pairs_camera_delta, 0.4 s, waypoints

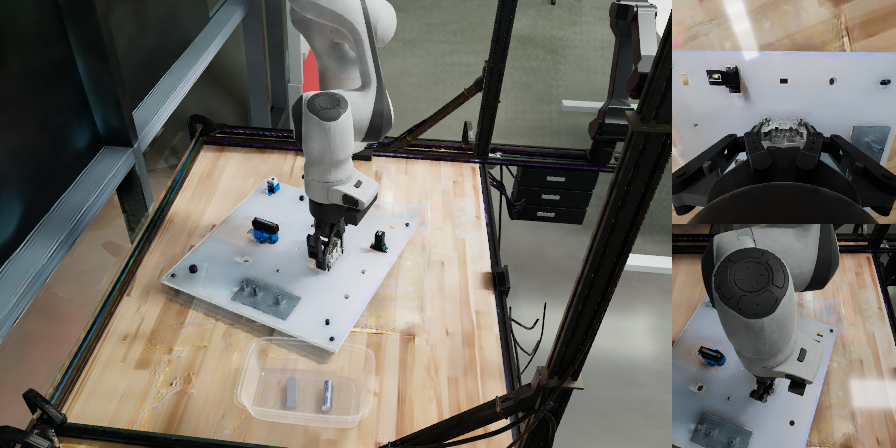R -12 57 1180, 1 77 64, -45 57 -69, 61. Camera 843, 0 -77 -63

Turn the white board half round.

position x=+0 y=-20 z=-16 rotation rx=-0.1 ry=-0.1 rz=+0.1 grip=-40
